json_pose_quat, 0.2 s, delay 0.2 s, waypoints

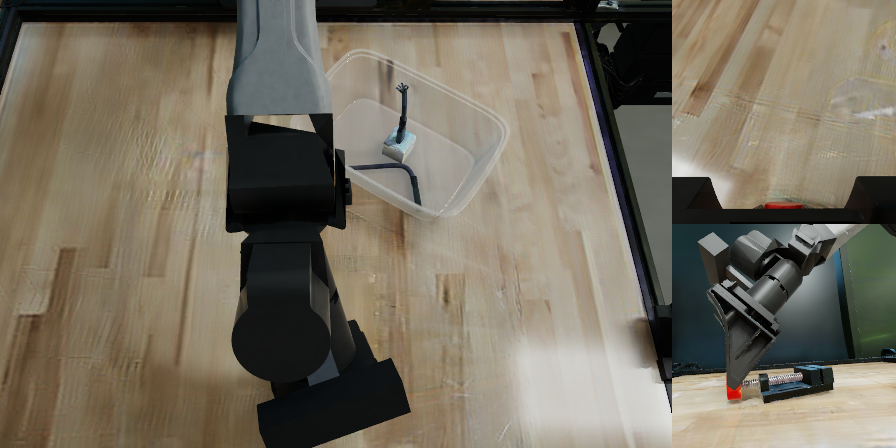R 531 49 30, 61 26 -75, 31 -95 -8, 31. Camera 628 43 584, -45 0 -89, 0 100 0
{"arm": {"position": [0.531, 0.049, 0.030], "rotation": [0.094, -0.925, -0.132, -0.343], "gripper": 0.031}}

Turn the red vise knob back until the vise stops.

{"arm": {"position": [0.532, 0.042, 0.033], "rotation": [-0.116, -0.901, -0.189, -0.372], "gripper": 0.018}}
